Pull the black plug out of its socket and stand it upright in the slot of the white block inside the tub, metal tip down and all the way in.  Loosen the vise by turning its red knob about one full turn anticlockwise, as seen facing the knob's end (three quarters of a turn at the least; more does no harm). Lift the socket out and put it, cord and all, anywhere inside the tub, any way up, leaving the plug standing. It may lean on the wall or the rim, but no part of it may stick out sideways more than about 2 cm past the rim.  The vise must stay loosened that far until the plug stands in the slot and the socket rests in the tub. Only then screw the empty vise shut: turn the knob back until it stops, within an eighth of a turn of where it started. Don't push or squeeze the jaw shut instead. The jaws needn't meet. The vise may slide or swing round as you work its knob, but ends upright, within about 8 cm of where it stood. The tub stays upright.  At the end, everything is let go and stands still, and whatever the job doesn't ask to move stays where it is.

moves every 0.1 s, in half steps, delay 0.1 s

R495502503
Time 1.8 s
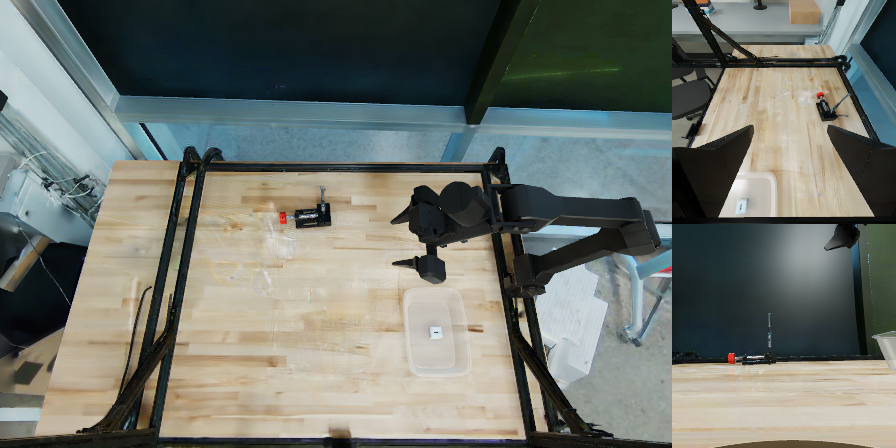C565 R529688329424565502503500600087

R484506511503498494500
R469508523504498489500
R453514536507496485500
R442524550508496481500
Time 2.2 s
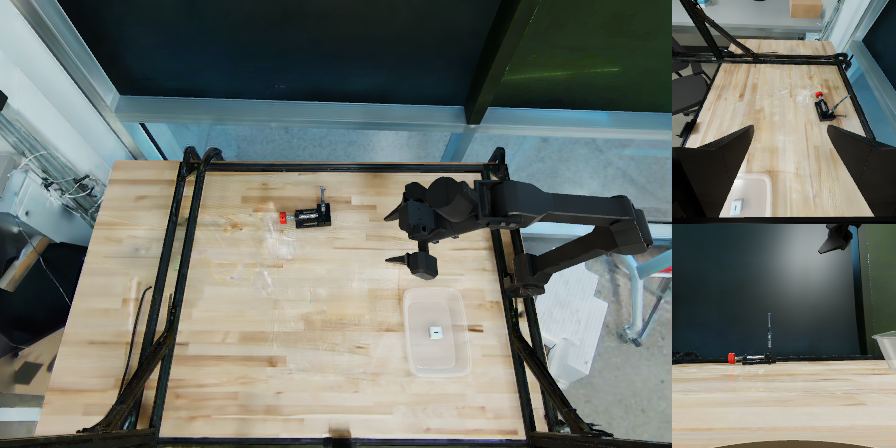C565 R526689331427568503502498600087

R433536563506496479500
R432548573504494476500
R431560585502492476500
R436570592502492476500
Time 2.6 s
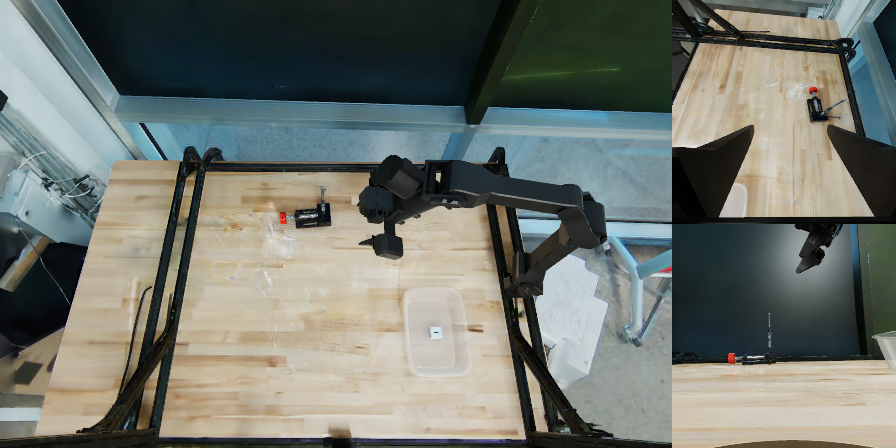C565 R511698345439579503497494600087

R445578598500492478500
R455584597496494479500
R467584591495494481500
R479580581495494485500
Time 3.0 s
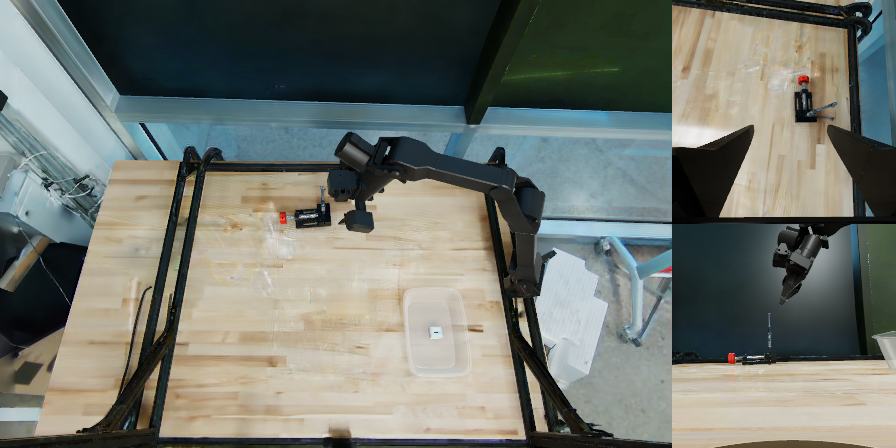C565 R501715365453588499492496600087

R486568566494494489500
R492552551496496491500
R496532532
R498512510
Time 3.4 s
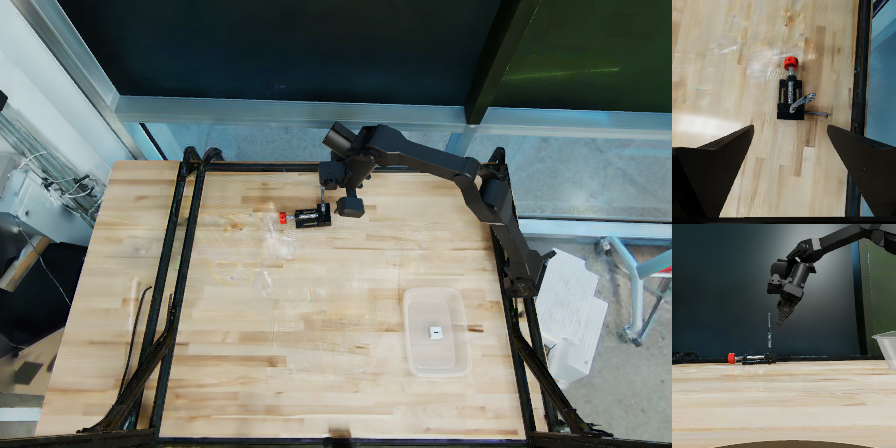C565 R499728377460591495489501599087

hold
hold
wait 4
R490504498500500500460
R482512499500500500460
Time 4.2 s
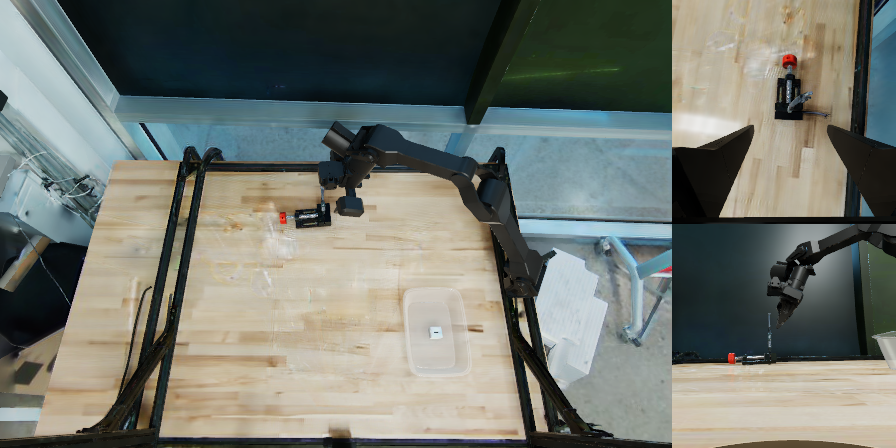C565 R498729378460592495488500599079

R476516498500500502460
R478520498500500500465
R480518498500500500487
R482514501500500500494
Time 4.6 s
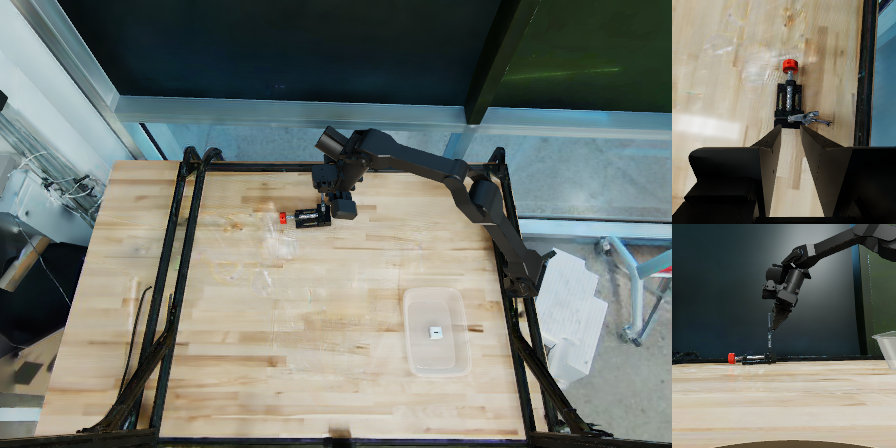C565 R495732377460591495488500599022

R488510500500502500505
R492512501
R494516501
R494516501
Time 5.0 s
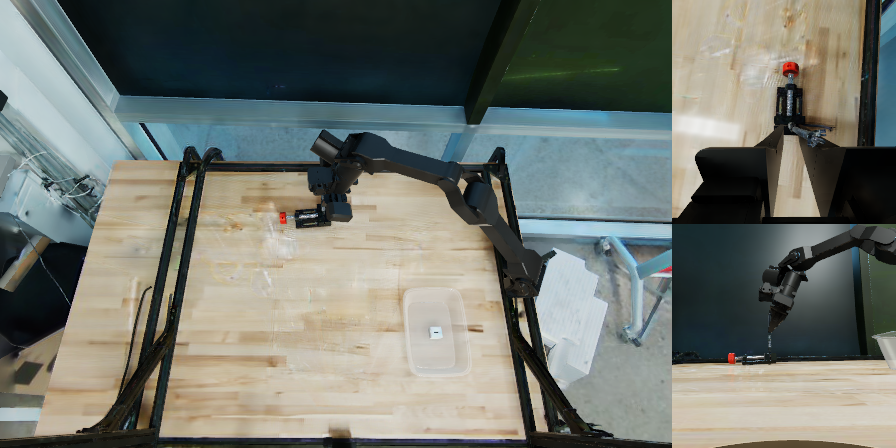C565 R492734377459591495488500599017

R496510501
R498506500
R500504502
R502504502500500500483
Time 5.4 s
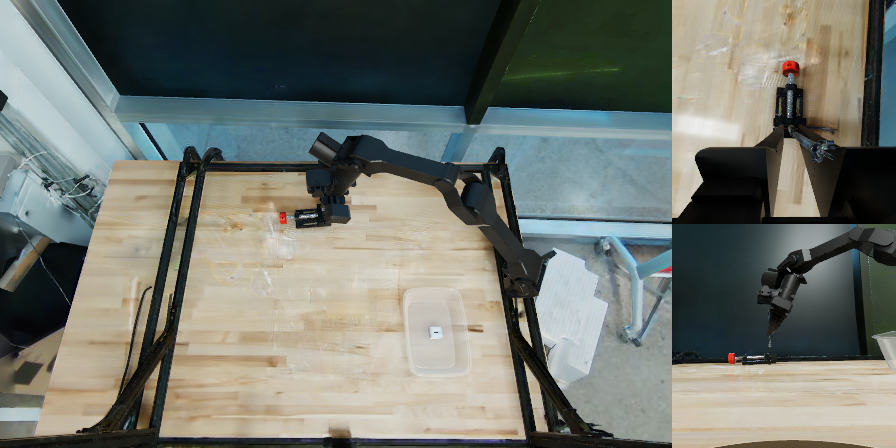C565 R491736377459591495488500599017

R500500502500500502483
R500500500498500500495
R502500500500500500495
R500500500500500500495
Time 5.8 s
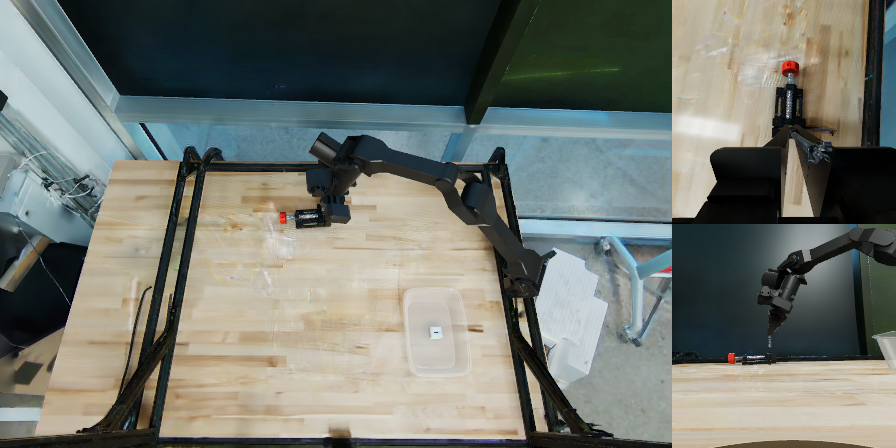C565 R491737377459591495488501599005

R500498500
R500492500
R500484500
R500480500
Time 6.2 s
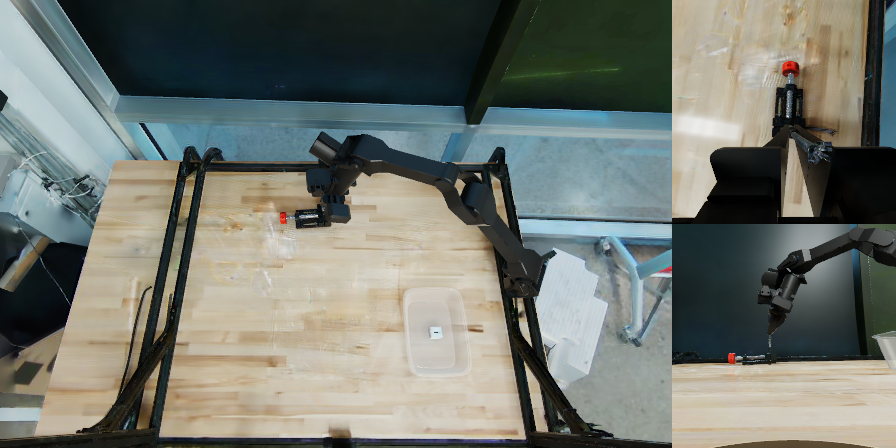C565 R491736377460591494488501599005

R500470500502500502495
R502466502503500505495
R500476502
R500490502
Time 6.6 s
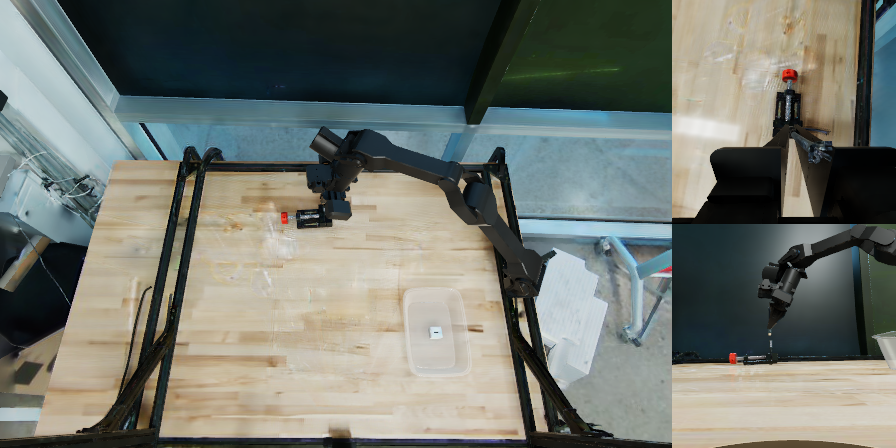C565 R491731377458591495488500599005

hold
hold
hold
R501502496
R500498480
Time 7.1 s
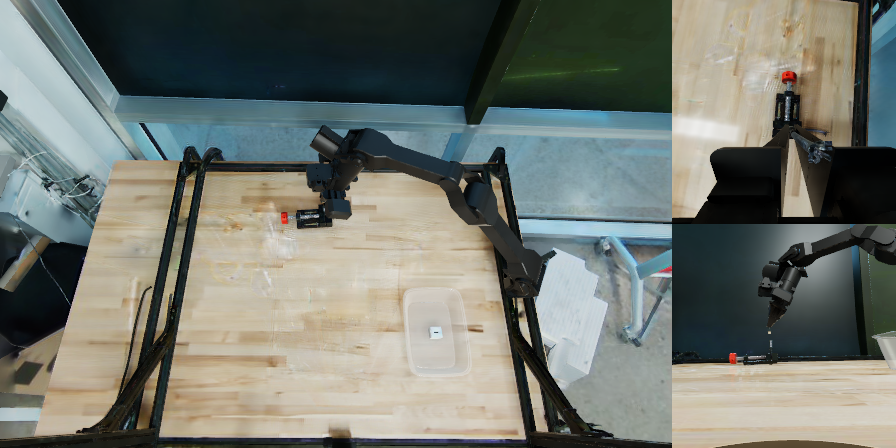C565 R491730377458590495488499599005

R503494454498500498495
R503488429497500495495
R509488410
R515486395499502496495
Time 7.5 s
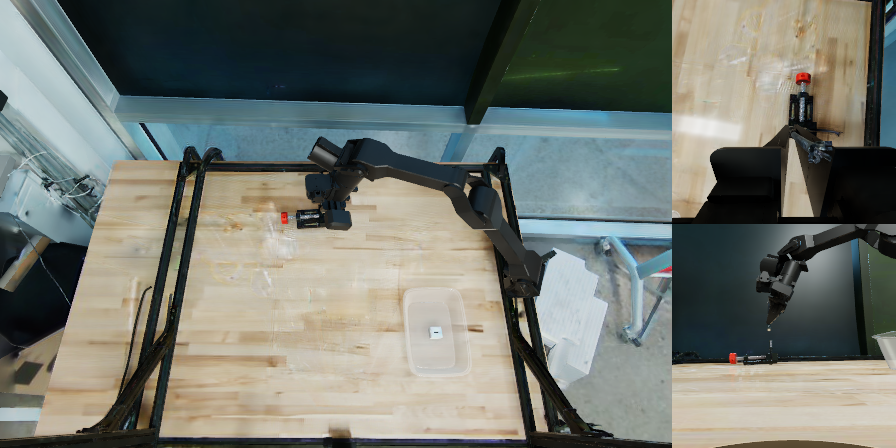C565 R491729367460591495488500599005

R526488381499504494495
R538486373499504496495
R553492367499502496495
R565496368499502496495
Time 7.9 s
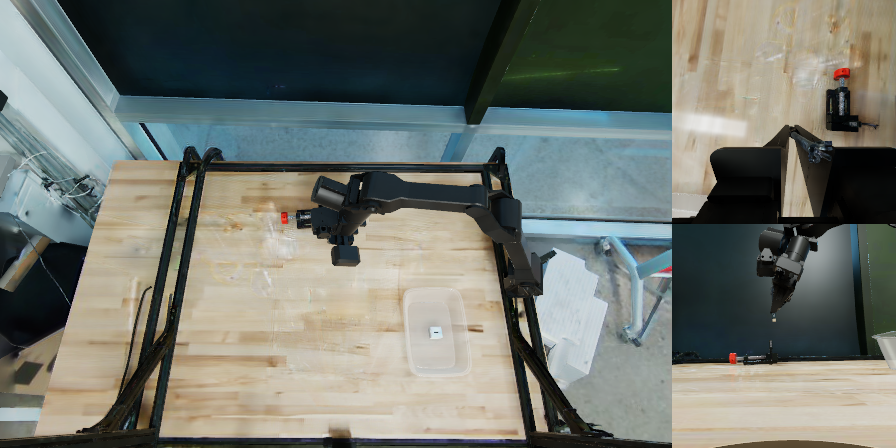C565 R497726342463593495489501599005

R579500370
R592504377500504498495
R602510389
R611518405
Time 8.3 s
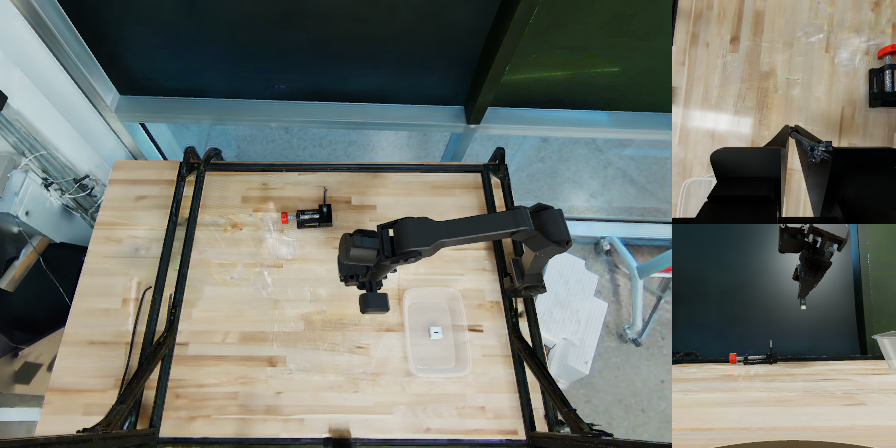C565 R514726316464593495491501600005

R615522418500502500495
R616528434500504500495
R613532448500504502495
R607534461499504504495
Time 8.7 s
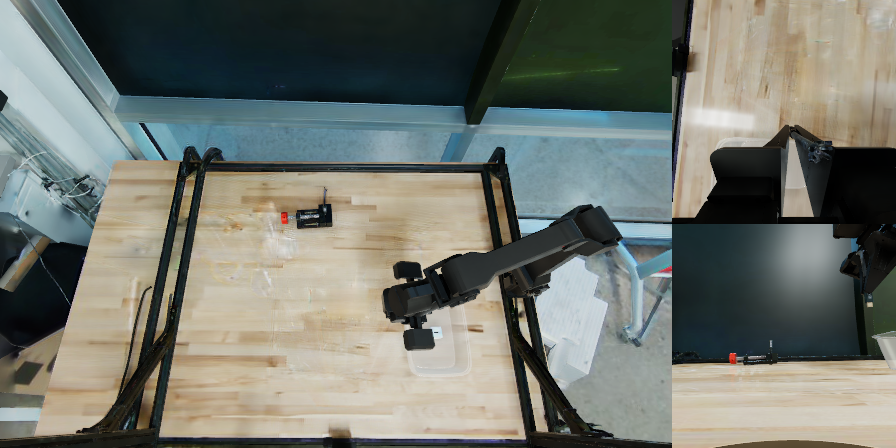C565 R537730300464593497492501600005

R599536474
R586536484499502504495
R574536494499502506495
R564532498
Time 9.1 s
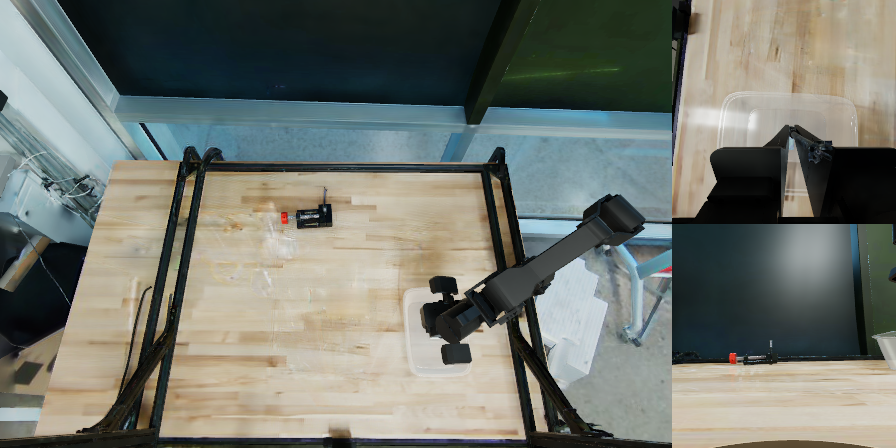C565 R556737295462592497494501600005

R549526501
R534520502500502502495
R520512502
R508504499
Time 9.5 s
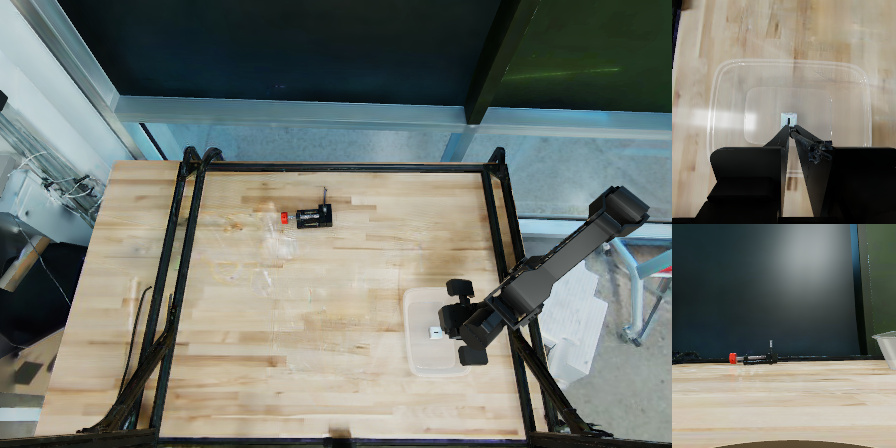C565 R565742296460592497495501600005

hold
hold
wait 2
R498502502
R494506501
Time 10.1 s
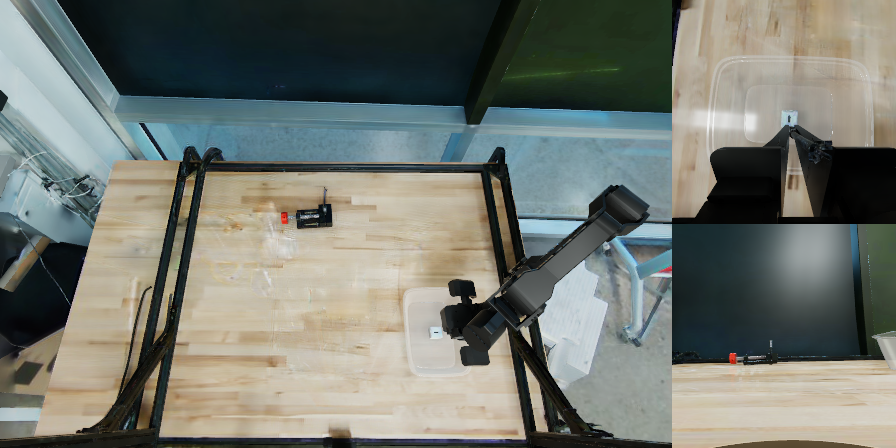C565 R566742296460591497495501600005

R494508501500502500495
R494506499
R494506499
R494506499
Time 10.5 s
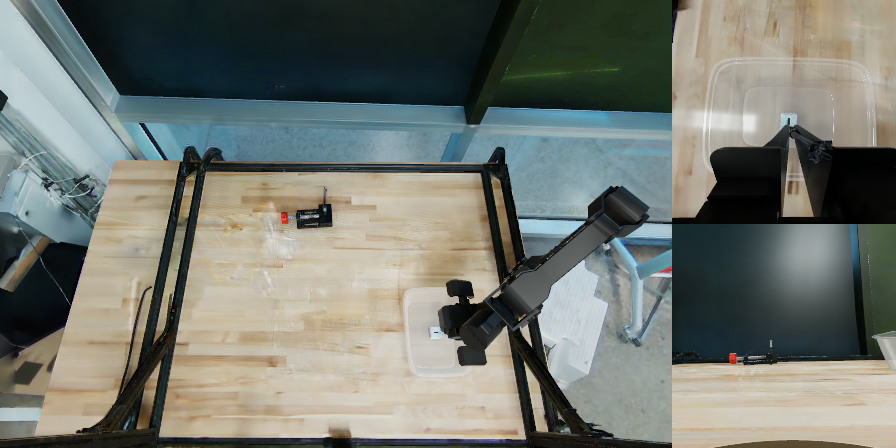C565 R564743296459591498496501600005

R494508499500502500495
R494508499
R494508499
R494506499498502500495
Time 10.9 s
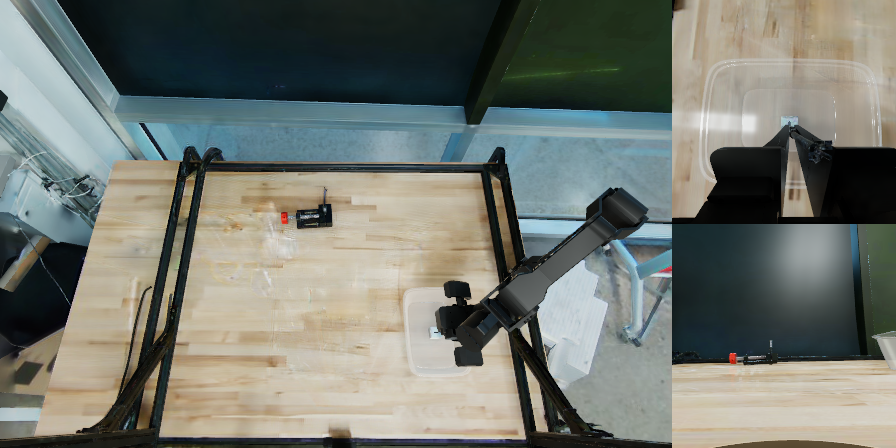C565 R563745295459591498497501600005

R494508499
R494508499
R498504500
R500506500
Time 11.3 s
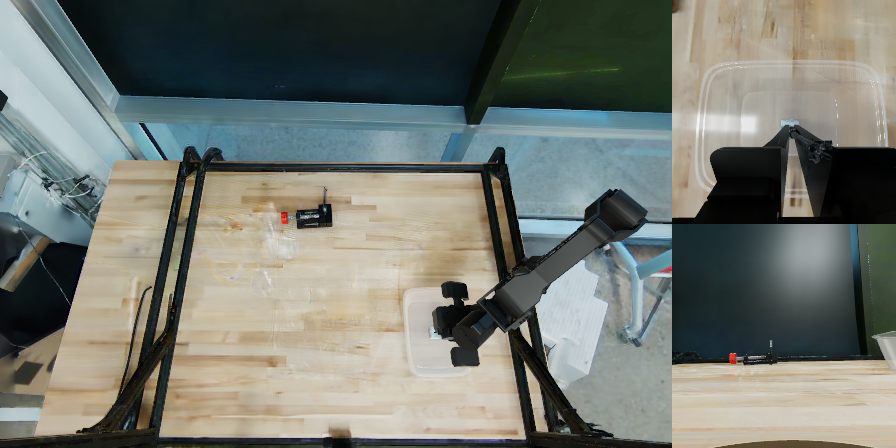C565 R562746295459591498498502600005

R500508500
R500506500
R500508500
R500508500
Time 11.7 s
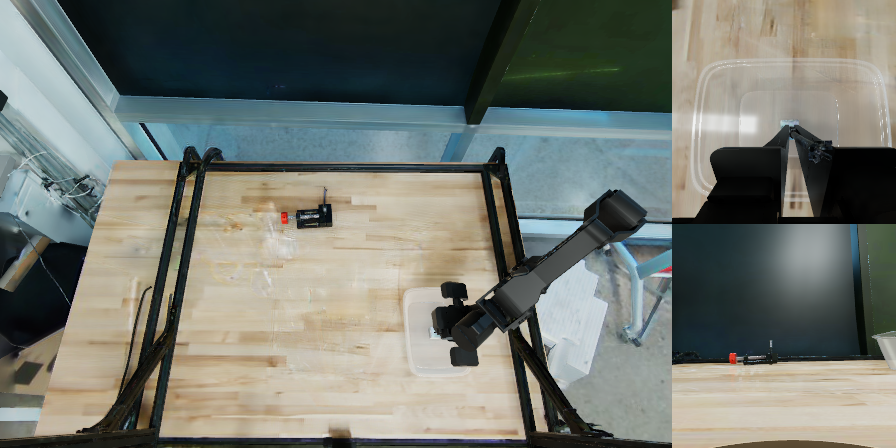C565 R562747296459591498498502600005

R500510500
R500510498
R500510498
R500508500
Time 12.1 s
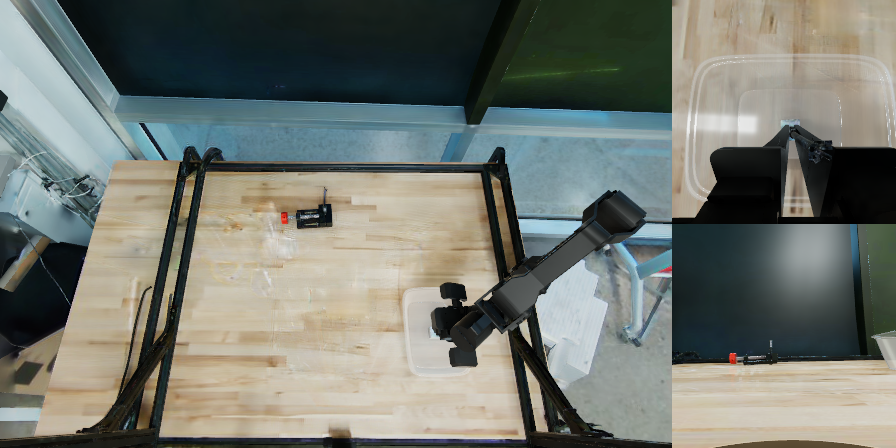C565 R562749296459591498498502600005

R500506500
R500506500
R502510500
R500500500
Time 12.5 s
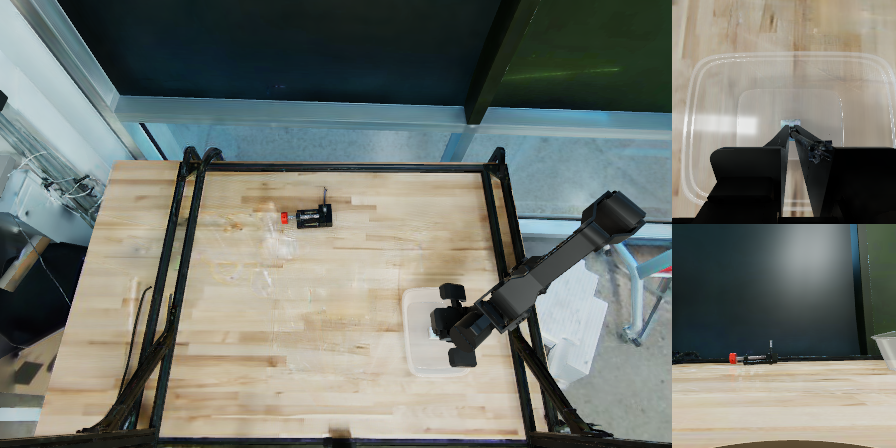C565 R561750295458591497498502600005

R500500500
hold
hold
hold
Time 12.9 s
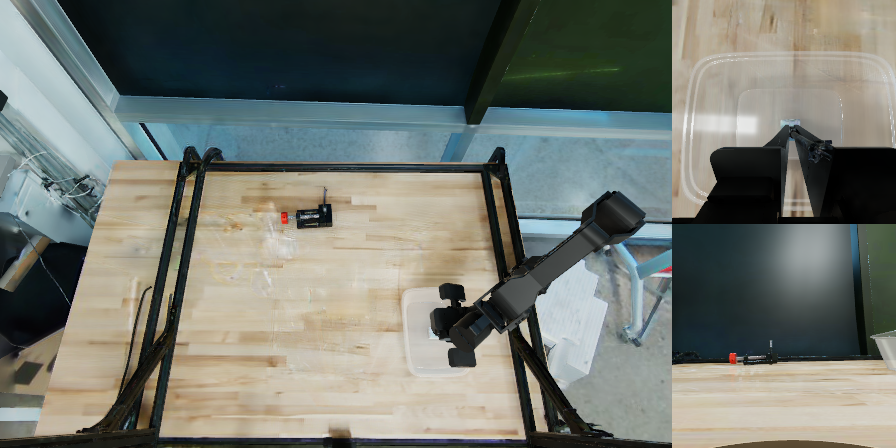C565 R561749295459591497498502600005

R500502500500500500519
R502502500500500500519
R502500500500500500535
R500498498500500500516
R500472500500500500508
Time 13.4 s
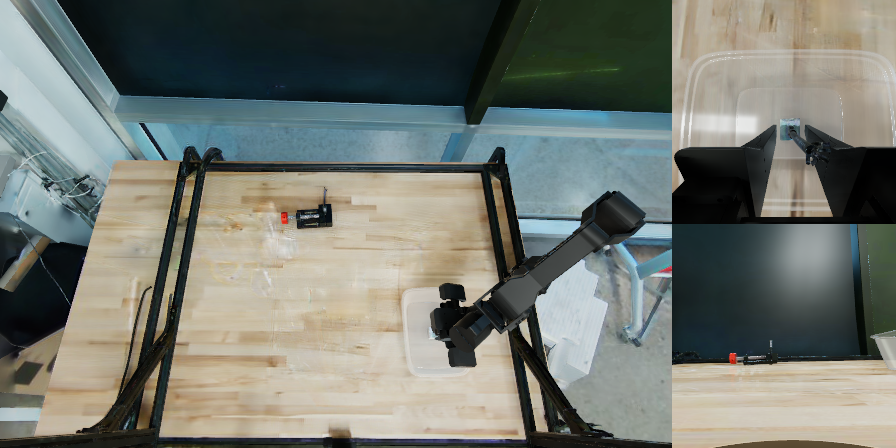C565 R561750295459591498498502600033

R500448500
R500426500
R502414500
R502408500
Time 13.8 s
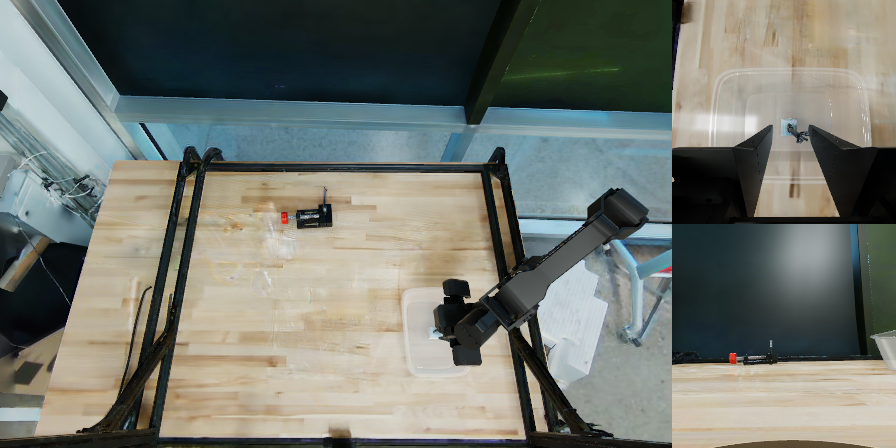C565 R562741295459591498498502600042

R502410500
R500446500
R500482498
hold
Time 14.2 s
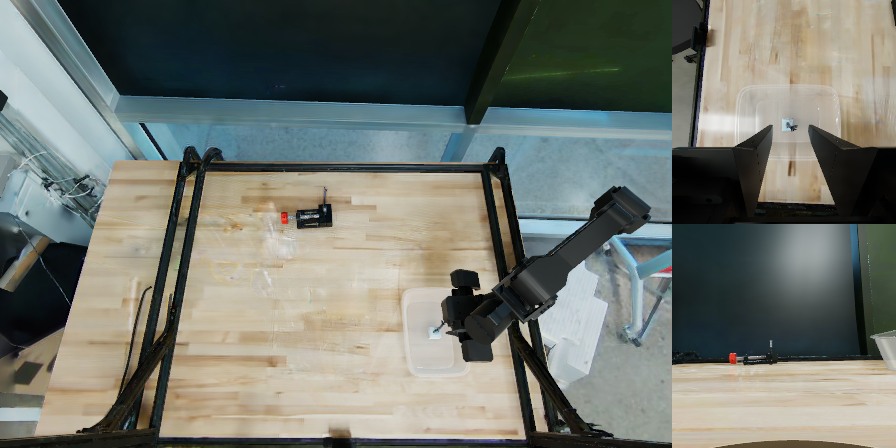C565 R562725296459591498498502600042

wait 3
R492498501
R474494497500498502500
R444490496499498506500
R416488494501496508500
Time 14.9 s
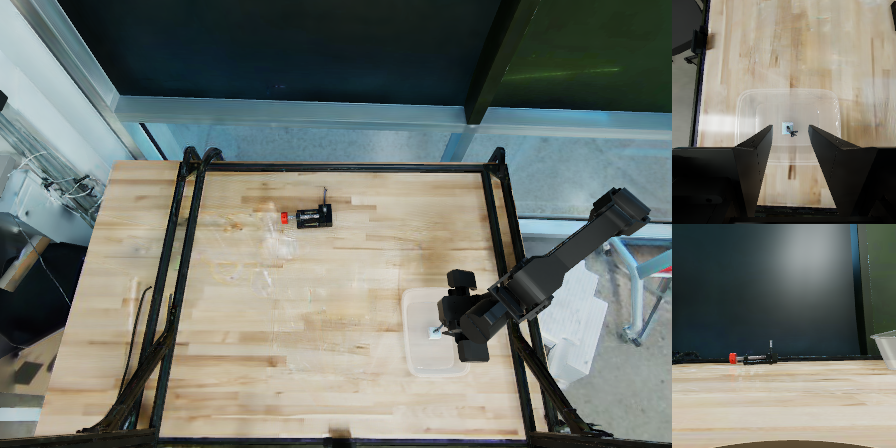C565 R558725295458591498498502600042

R388488501502496509500
R363490513504494511500
R342496532508494514500
R327506555509494516500
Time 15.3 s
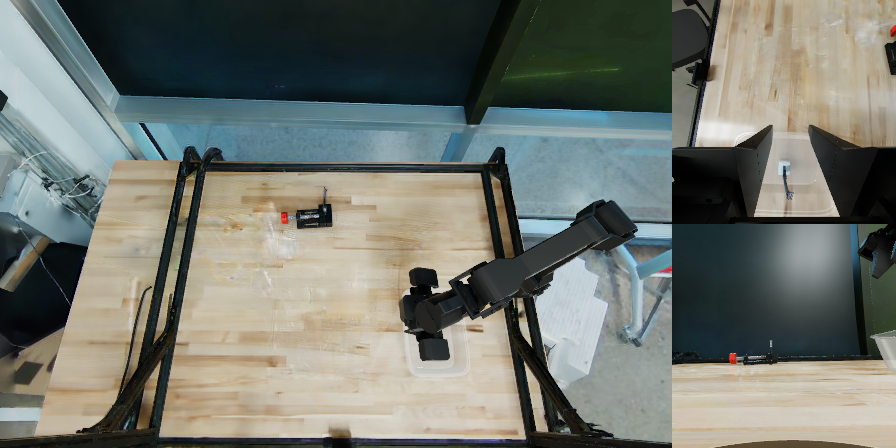C565 R534723297452588498495499600042

R320516580511494516500
R319526607515494517500
R327536631519494518500
R343546654521496518500
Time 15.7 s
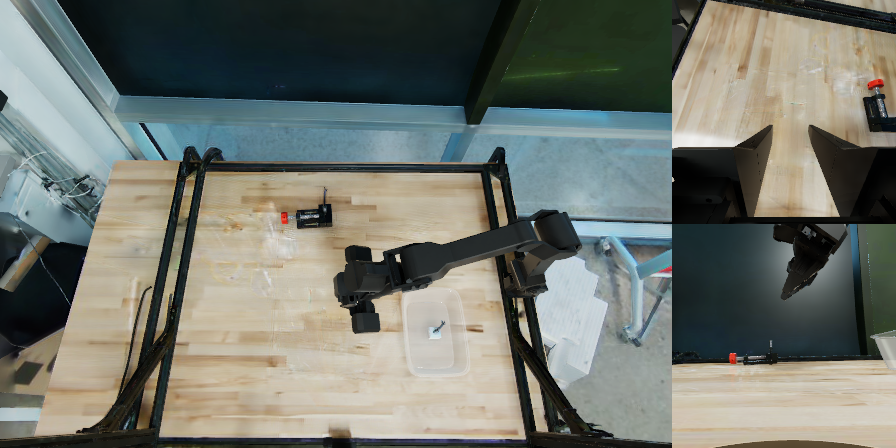C565 R499728315443582503491490599042

R367554670521496516500
R392558675524496515500
R416558667524498513500
R439556651521498508500
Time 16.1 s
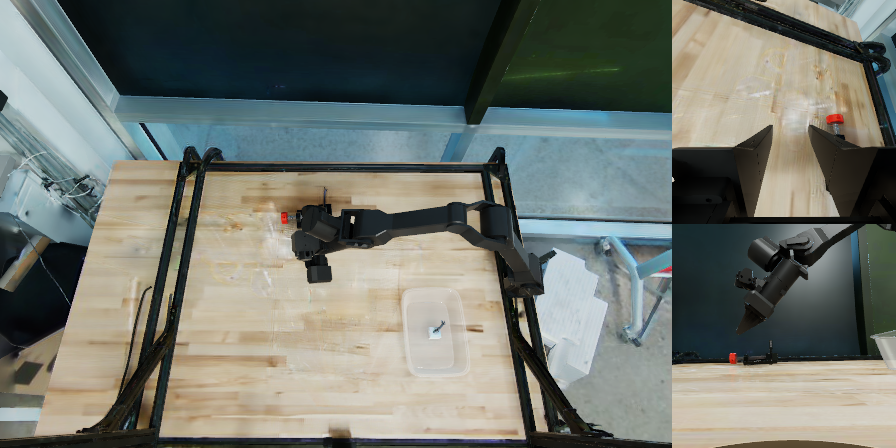C565 R474739349434574514491474596042

R460546627517498507500
R478534598513500505500
R487522557509500504500
R494506521
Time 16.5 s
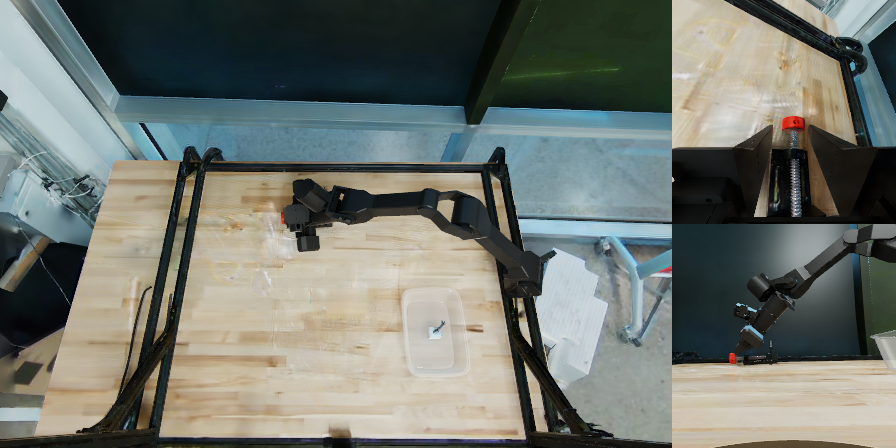C565 R467749372432570522492463592042

R497500504
hold
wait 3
R498508500
R496514501
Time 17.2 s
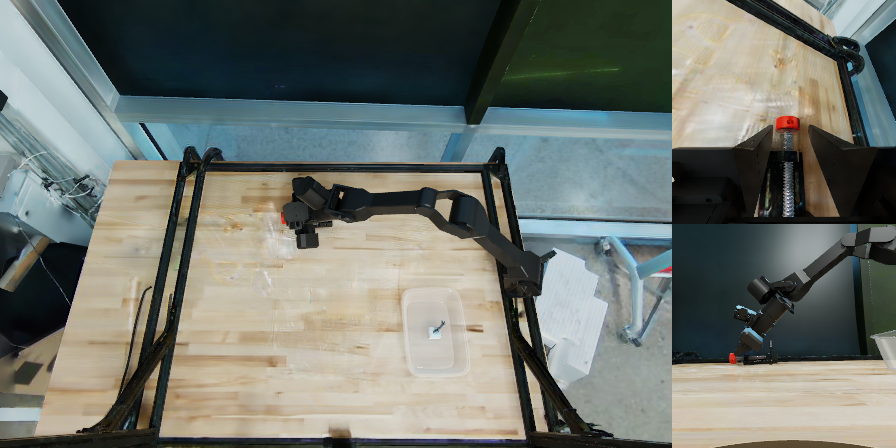C565 R466749374431569522492462592042

R498512502500502500500
R496510501
R491510502
R489510502
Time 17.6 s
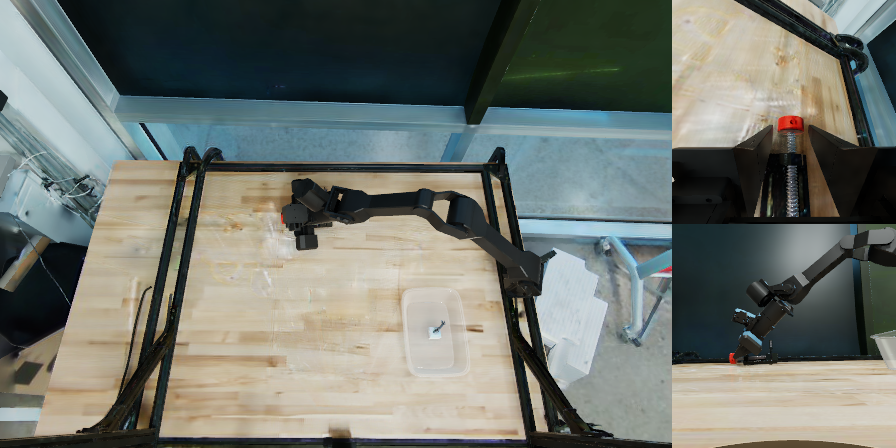C565 R466751374431569522492462592042

R493512505
R495508503
R495502503
hold
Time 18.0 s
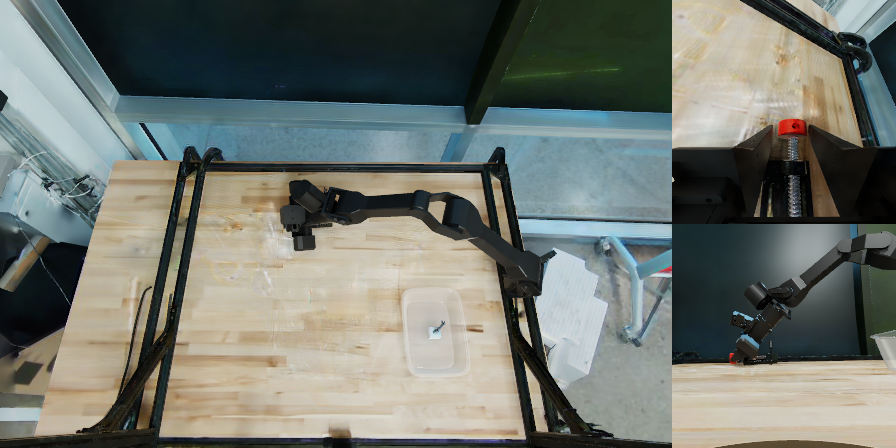C565 R464753374431569522492462592042

R498502500498500500486
R500502500498500500486
R502502500484500499494
R502502498470500498495
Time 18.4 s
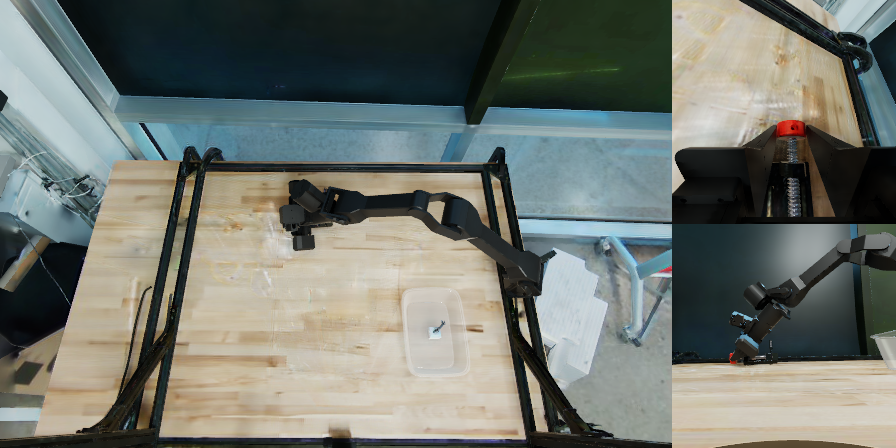C565 R464754374431569521492463593033

R500500500464500497495
R500502500464500497505
R500502498464500495500
R500502498462500497500
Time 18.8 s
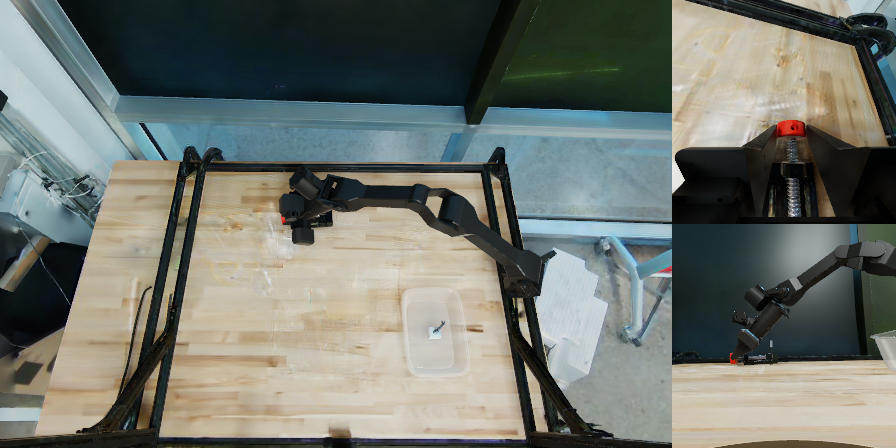C565 R464754375432573505492486599033

R500502498462498497500
R500500500464498497500
R500502498478500498514
R500500498494500499509
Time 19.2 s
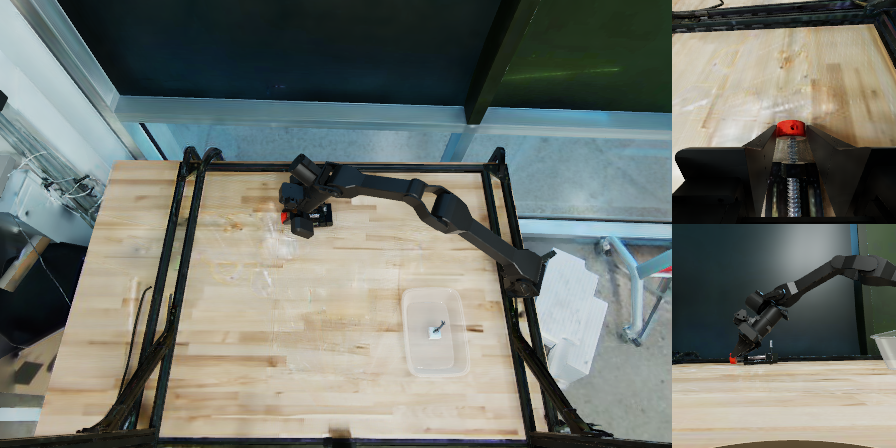C565 R464754375433573487492511599035

R500500498516500501500
R500500500530500502500
R500502502536502503500
R502500502536502503500
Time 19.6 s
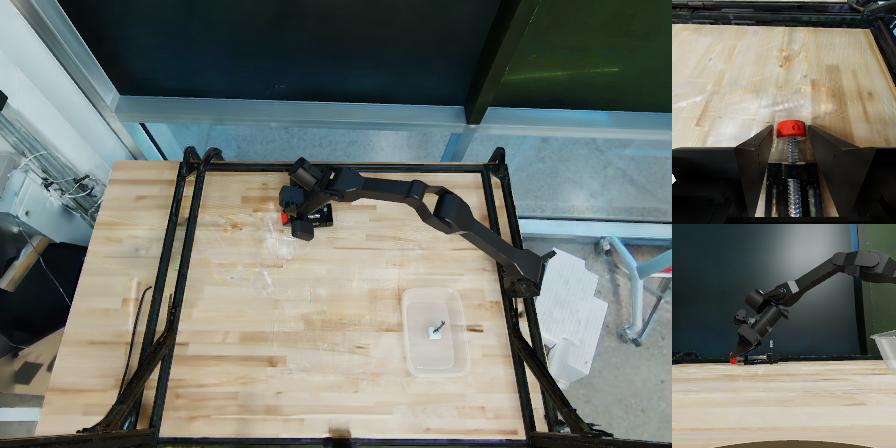C565 R464754374433574495492499600040

R502502500536500503500
R502500502536500503500
R502500502536502503500
R502500502536502503500
